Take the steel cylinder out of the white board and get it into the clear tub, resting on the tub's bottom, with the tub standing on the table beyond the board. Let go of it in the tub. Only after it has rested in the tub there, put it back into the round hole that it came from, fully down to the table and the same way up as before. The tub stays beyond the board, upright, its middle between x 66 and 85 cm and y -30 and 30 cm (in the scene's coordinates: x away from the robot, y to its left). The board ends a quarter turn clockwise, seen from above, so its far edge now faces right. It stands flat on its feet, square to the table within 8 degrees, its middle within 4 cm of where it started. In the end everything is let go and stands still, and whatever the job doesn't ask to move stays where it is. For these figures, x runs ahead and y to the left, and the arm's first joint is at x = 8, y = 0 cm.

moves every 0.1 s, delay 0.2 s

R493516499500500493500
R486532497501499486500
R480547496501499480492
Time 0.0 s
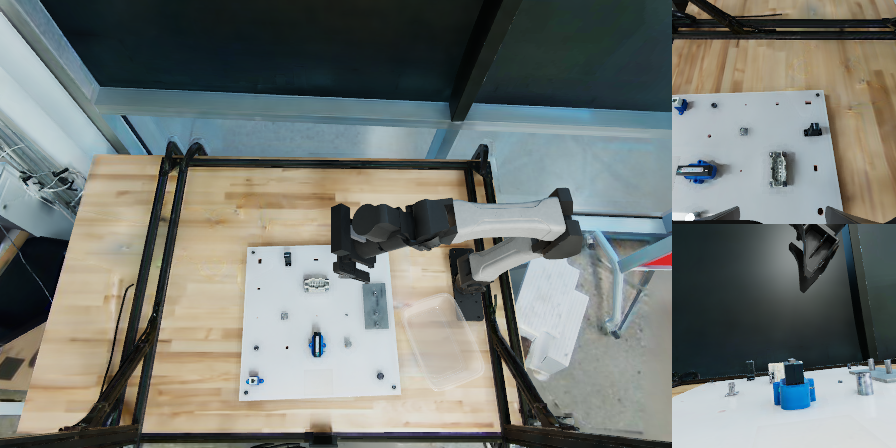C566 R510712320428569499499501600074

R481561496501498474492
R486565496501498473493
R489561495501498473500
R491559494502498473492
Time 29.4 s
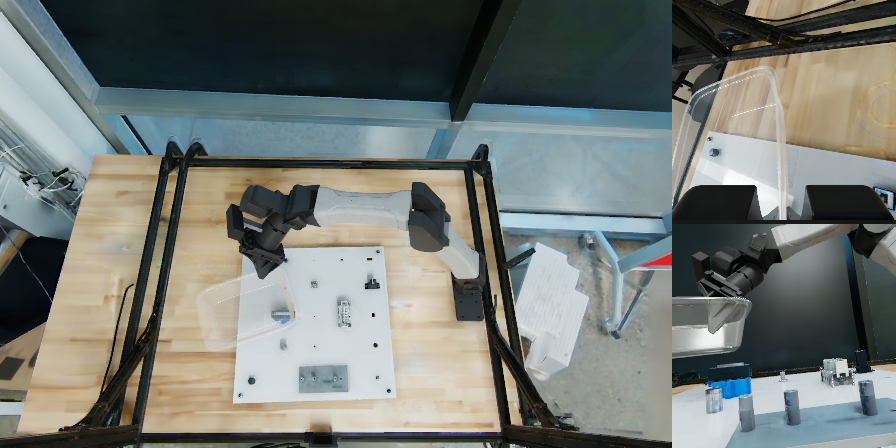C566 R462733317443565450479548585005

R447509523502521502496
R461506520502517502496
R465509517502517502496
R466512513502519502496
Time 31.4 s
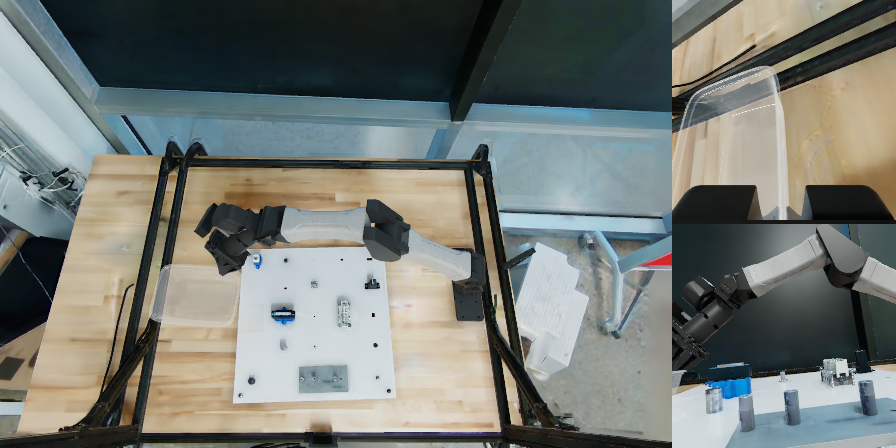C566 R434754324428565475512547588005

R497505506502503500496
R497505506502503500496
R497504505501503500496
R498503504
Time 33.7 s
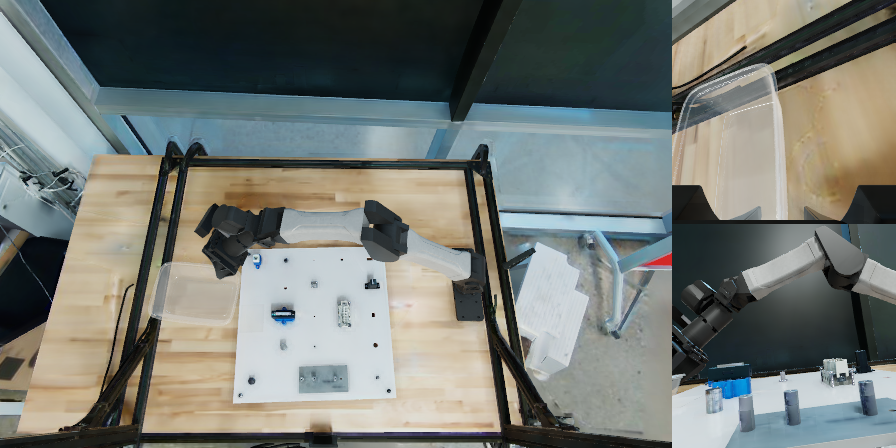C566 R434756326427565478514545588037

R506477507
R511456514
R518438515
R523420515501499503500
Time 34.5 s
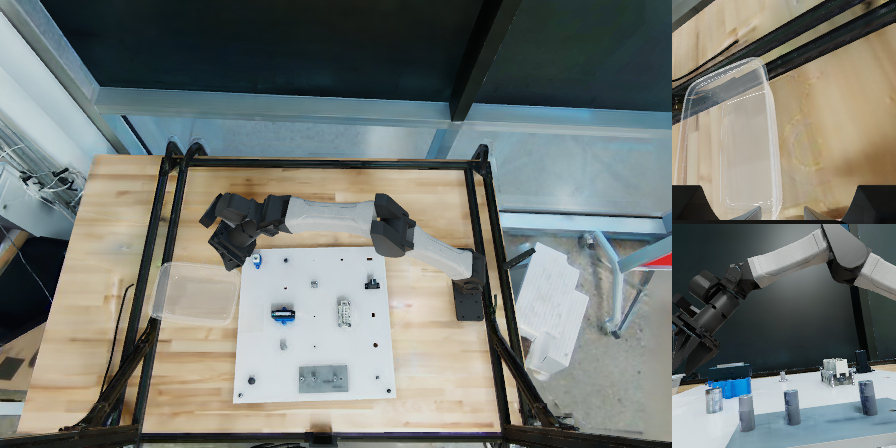C566 R443747329433571479518543588037

R531472440519477520505
R531477443519478520505
R530475451519480521505
R528469455519481523500
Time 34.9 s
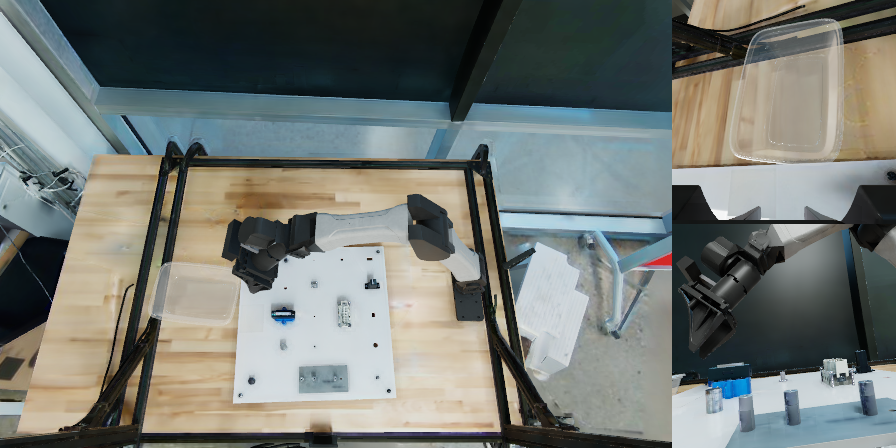C566 R460742311435571474495530595040

R526468455517483523500
R527472454515485521500
R527484454510490518500
R528495456505495515500
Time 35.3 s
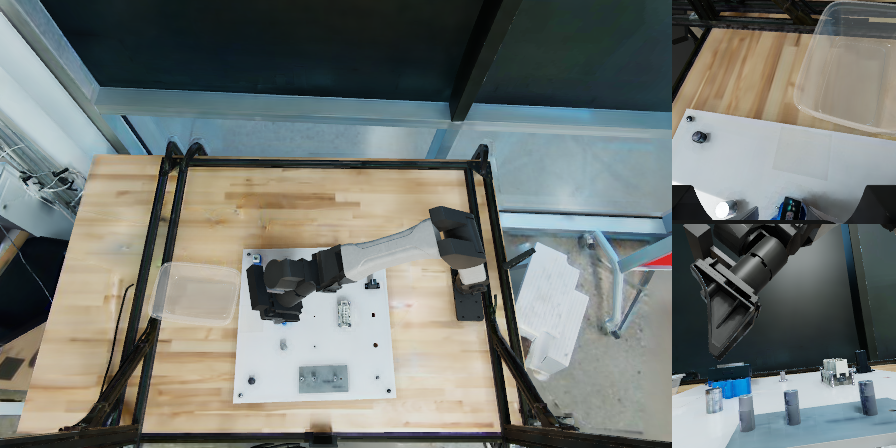C566 R473743294434570472474513596042

R516493473502499512500
R503484489500501511500
R491473499497502512500
R488471503497503512500
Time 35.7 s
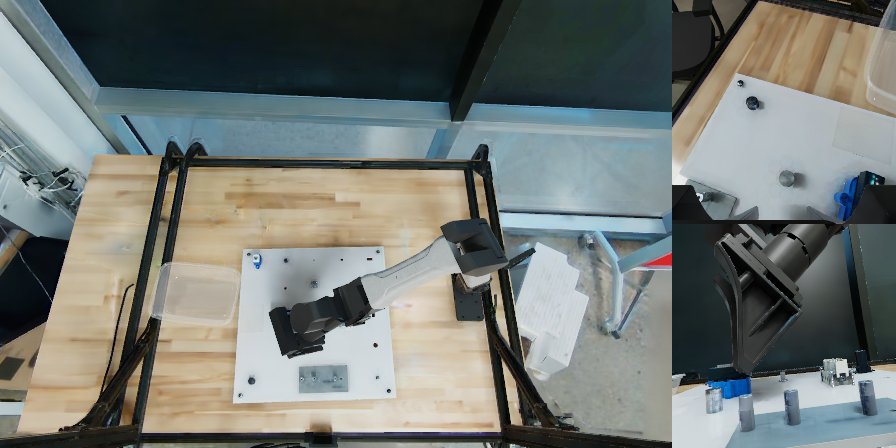C566 R484749280435571472463503593042

R492473502497502511500
R493475502497502510500
R495477501497501508500
R496484501497500506500
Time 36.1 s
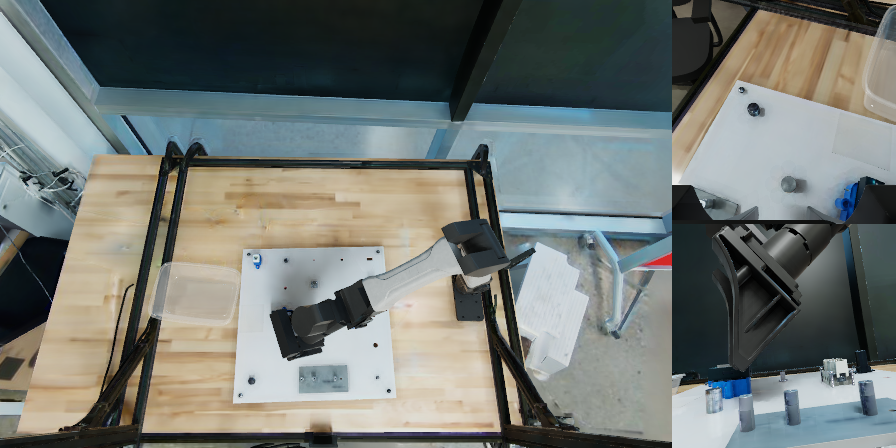C566 R483747279431567473465501594042

R498494501
R501503501
R503506499
R503505498
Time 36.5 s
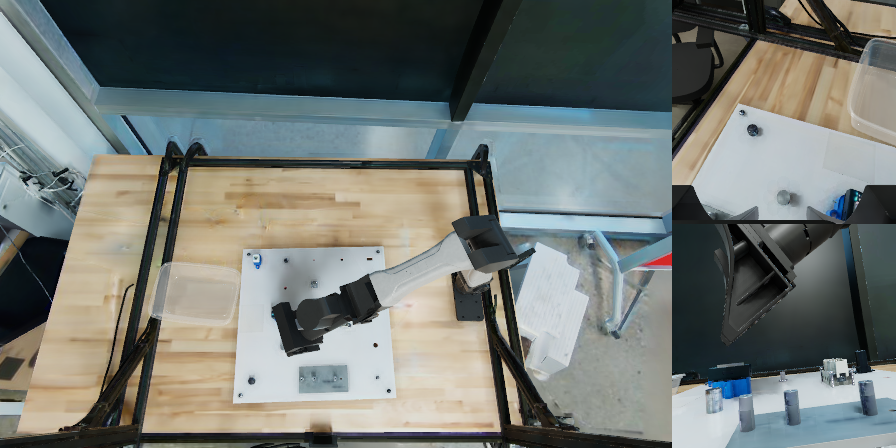C566 R481740280426561472466501594042

R503504498
R503504498
R503504498
R502504499
R502504499
R502504499
R502504499
R501506499
R499509499502500498500
R499511498
R498510499
R498510500
R498509500
R498508500
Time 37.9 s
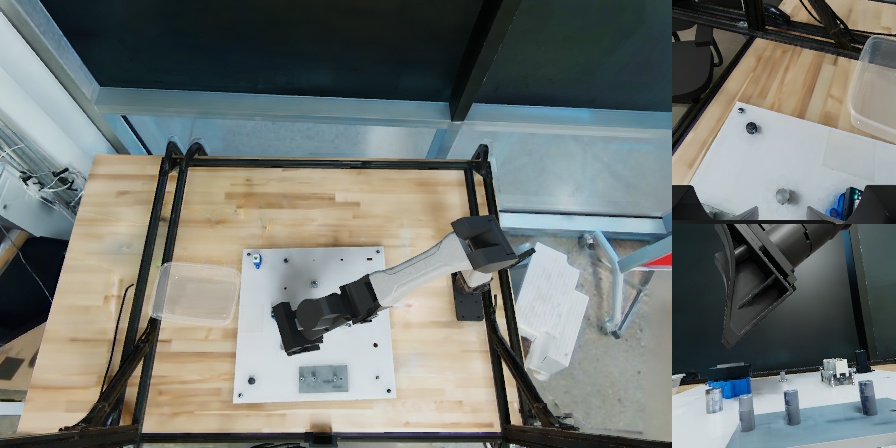C566 R481741280426561472466501594042

R498507500
R498507500
R498506500
R498502500
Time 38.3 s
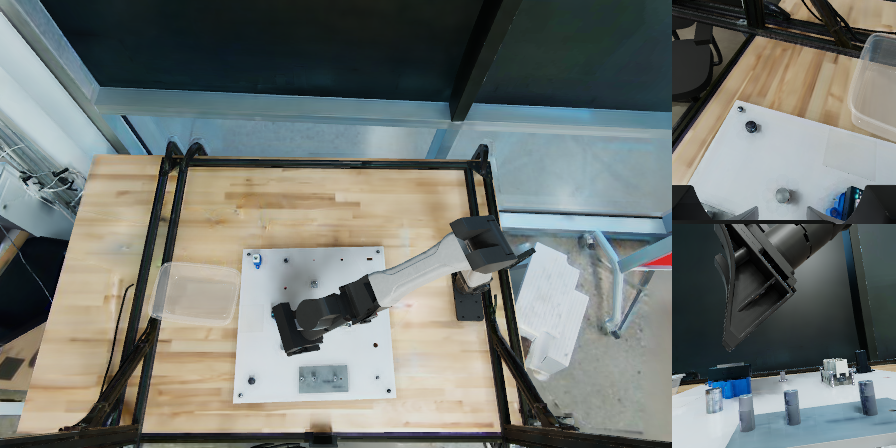C566 R481742280426562472466501594042

R498498500
R498496500
R498496500
R498496500
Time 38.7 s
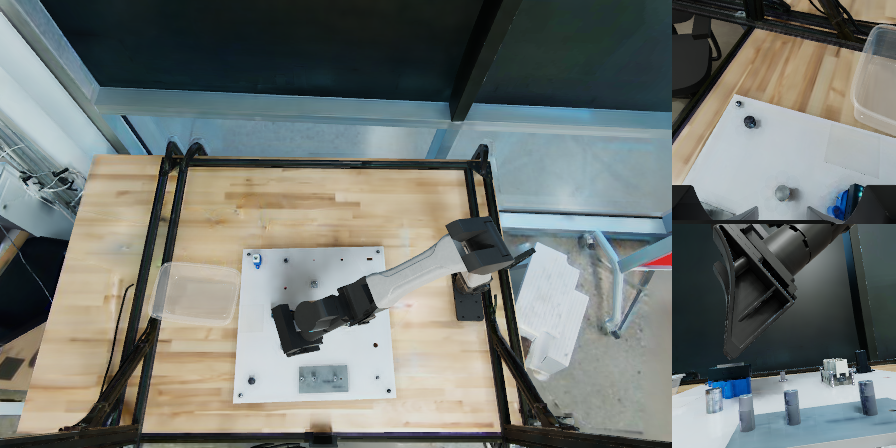C566 R481744280427563473466501594042

R498496500
R498496500
R498497500
R499498500
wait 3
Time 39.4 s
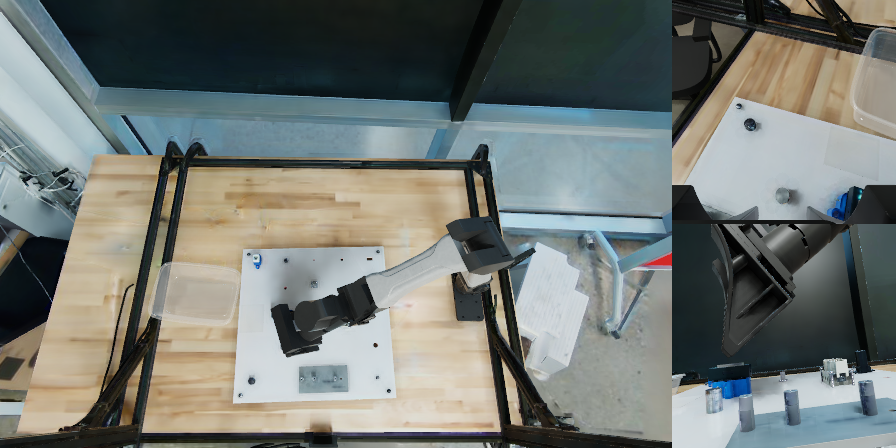C566 R481744280427563473466501594042

R496509499500500500496
R493517498
R491523497
R491518497
R491512497499500503495
R490507496499500504495
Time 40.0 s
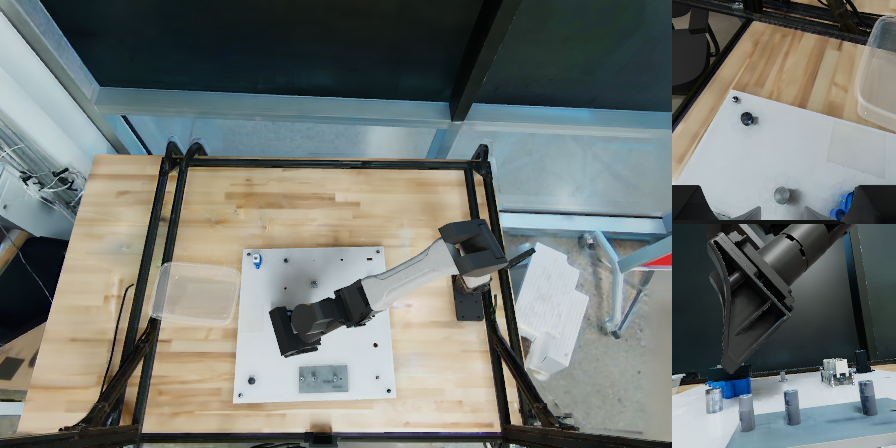C566 R480749280429565474466501594037

R490508496498500504500
R492511497499500503500
R493511497
R493510497
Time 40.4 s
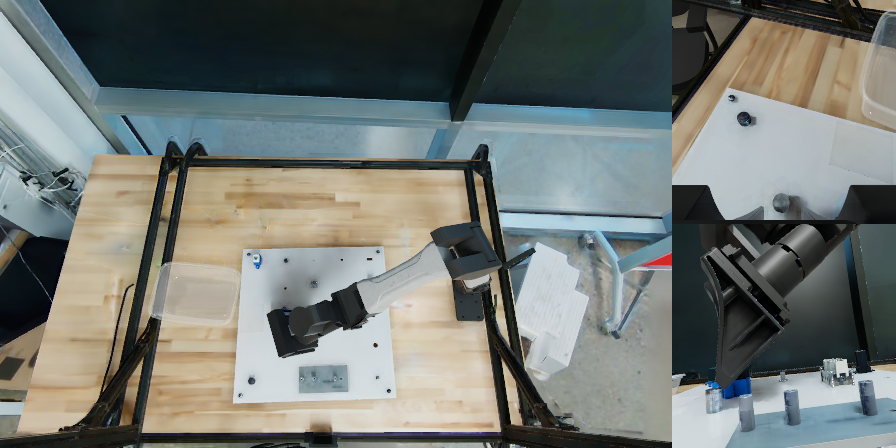C566 R478752279428565473466501594032

R493510497
R494510498
R495507498
R496504498
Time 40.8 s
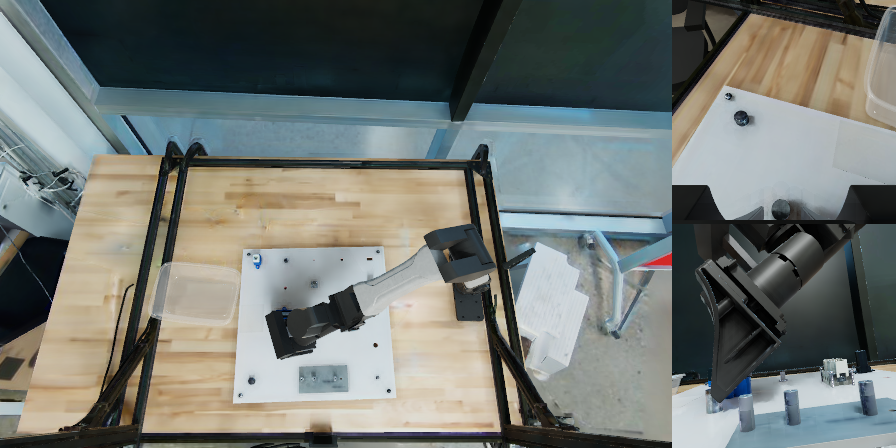C566 R477754279428564473466501594032

R497502499
R497502499
R499503499
R501505500
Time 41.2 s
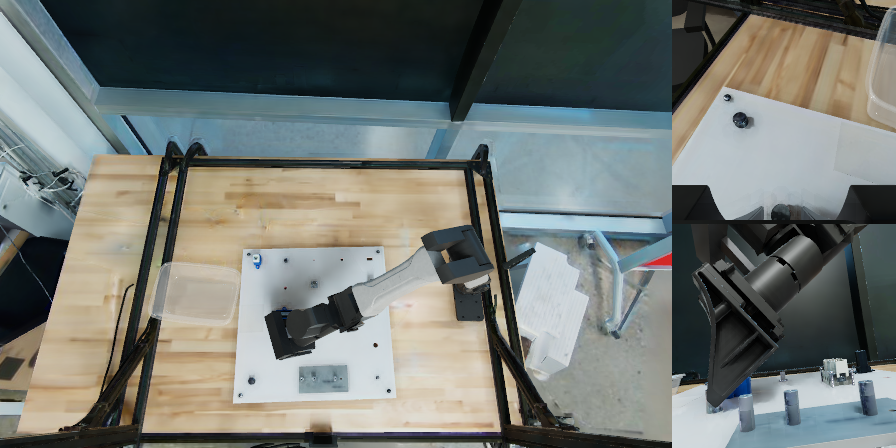C566 R476755279427563473466501594032

R503506501
R504506501
R504506501
R503504501
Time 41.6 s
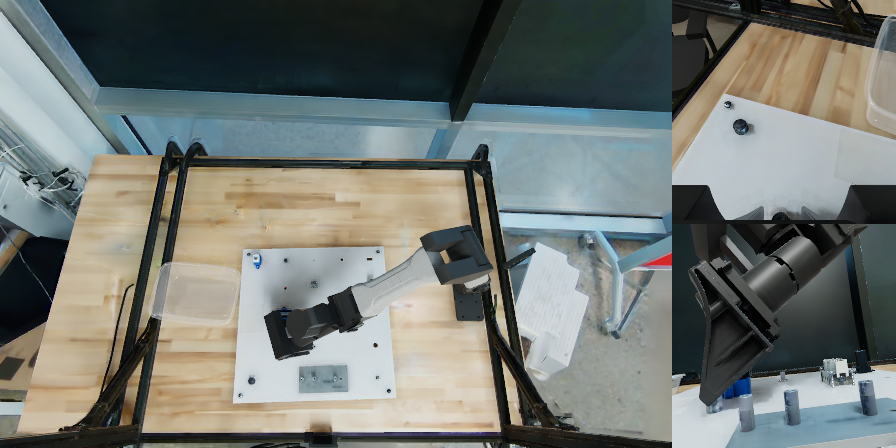C566 R475755278426562473466501594032

R502502501
hold
hold
hold
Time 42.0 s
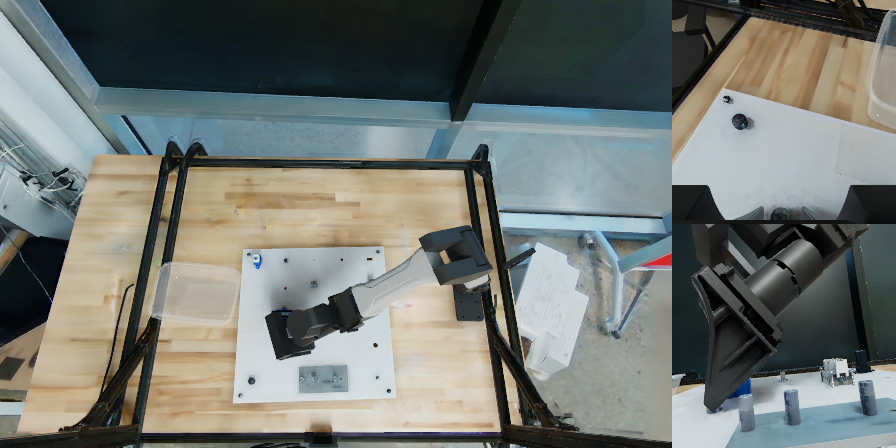C566 R476756279427562473466501594032

R501500500500500500468
R501500500500500500468
R501500500500500500481
R500500501500500500487
R500500501500500500487
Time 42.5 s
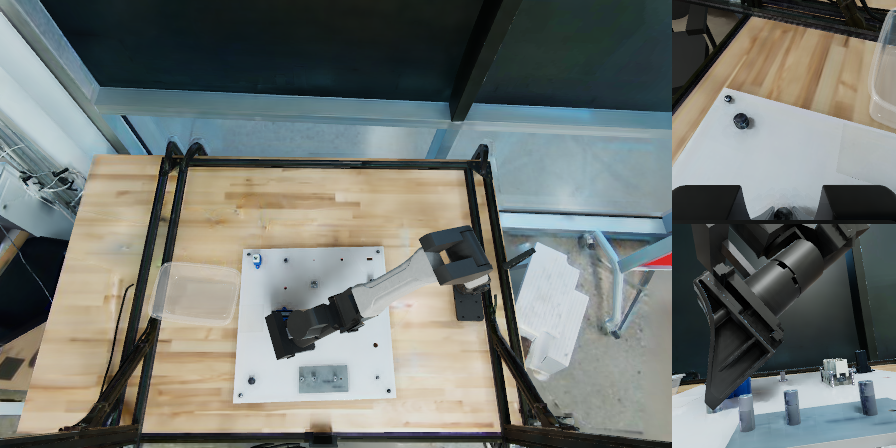C566 R476756278427562473466501594014

R500500501500500500487
R499495501
R498491500
R497485500
R497479500
R498473500
R497467500
R497459500
R497451500
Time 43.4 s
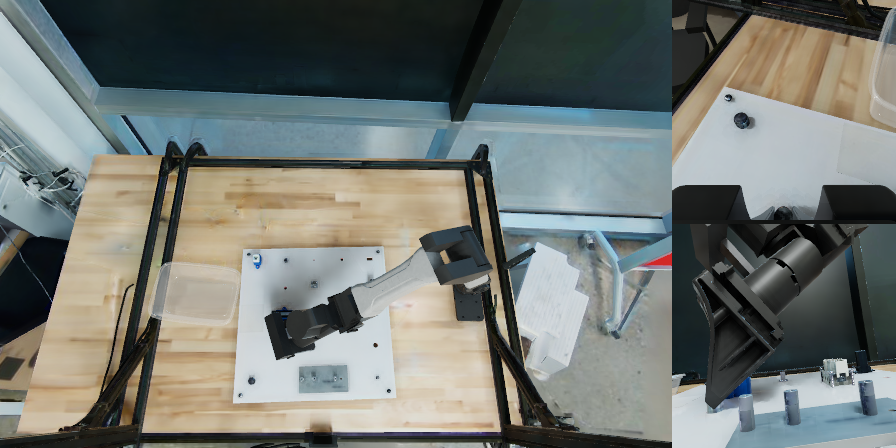C566 R476756278428564473466501594014

R488436505
R479422510499500503490
R481429508498500505490
R472441516497500506490
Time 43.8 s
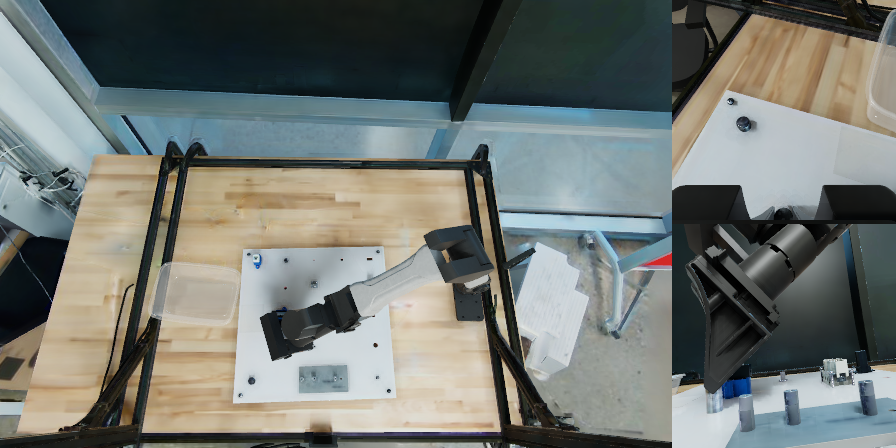C566 R476751278431567474465501594014

R472461523498500504490
R471473525
R465482524
R465492522498496499490
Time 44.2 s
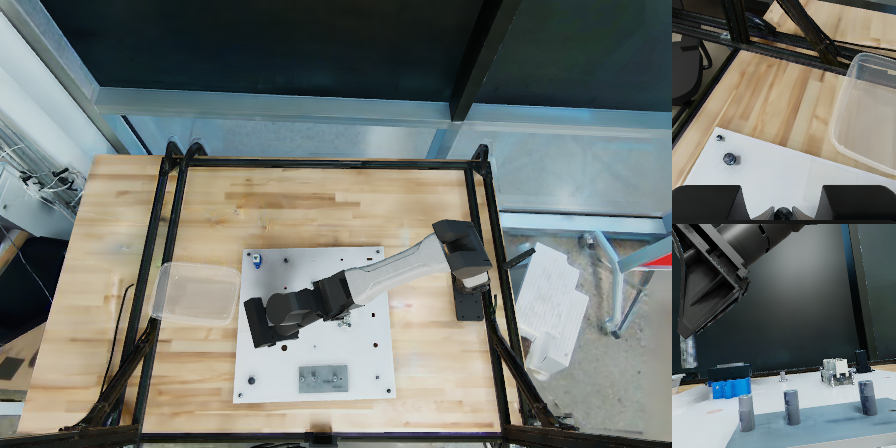C566 R467736284426563476468499595014

R468496520498495497490
R468494520498495498490
R467490520498496499490
R467488519497496500490
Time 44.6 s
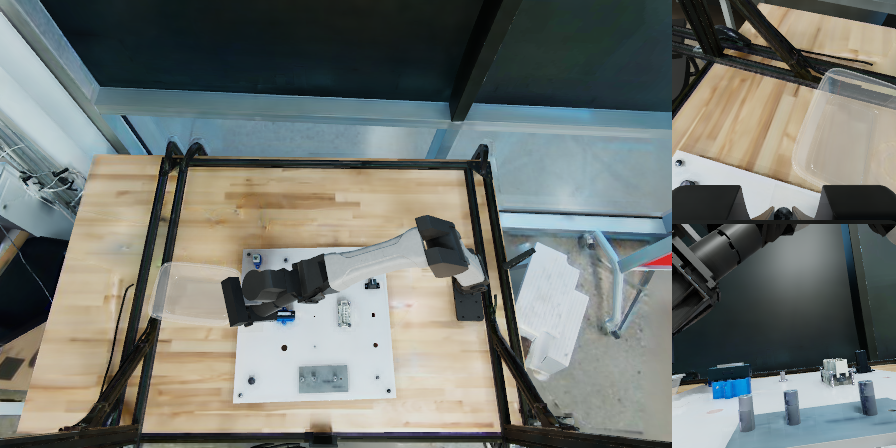C566 R455736293426563477469499595014

R467489520497496500490
R467492521497496499490
R469494521497496499490
R476509516498496498490
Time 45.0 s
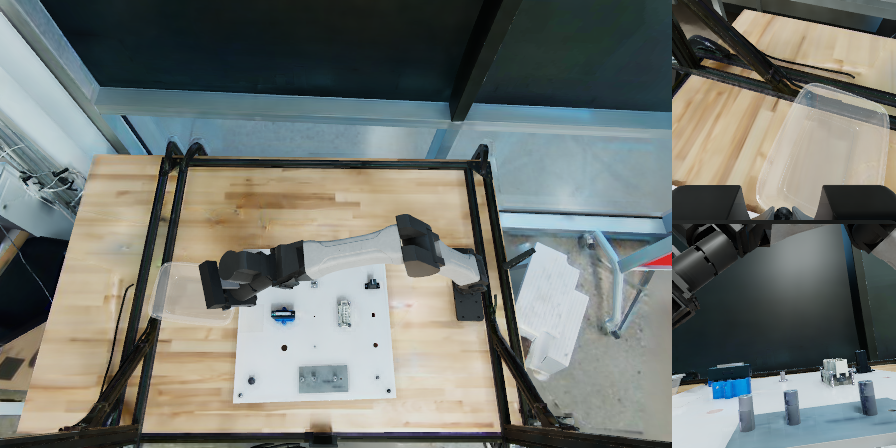C566 R443735301425562477469499595014

R485521511498496497490
R491528505498495497490
R495519500497495498490
R495512498497496500490
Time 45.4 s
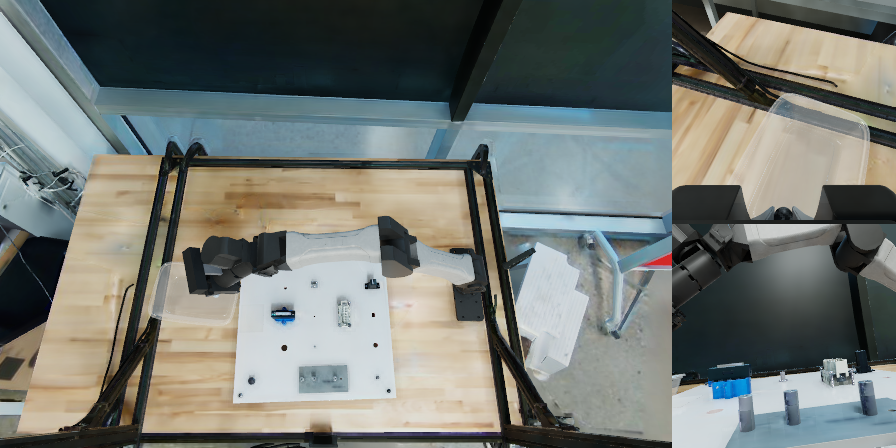C566 R434740308426563477469499595014

R494503498497497503490
R494502499497497504490
R494505499497498504490
R494504499497498504490
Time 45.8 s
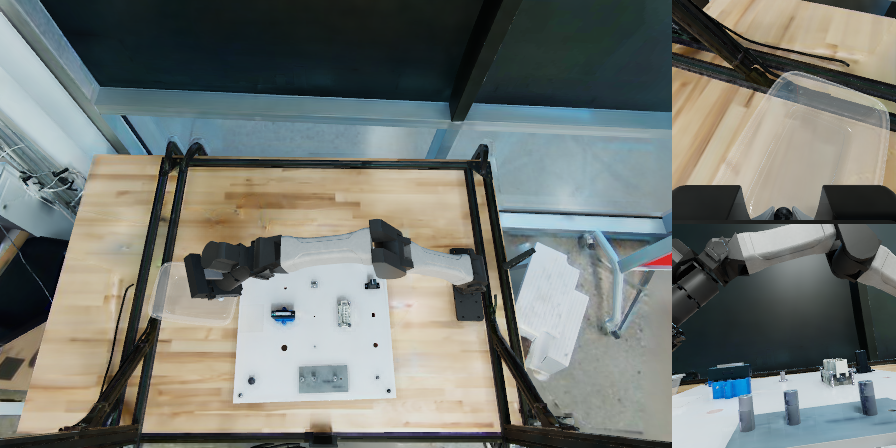C566 R434749308429566476468500595014

R491498499497498505490
R490494499497498506490
R490495499497498506490
R491499499497498505490
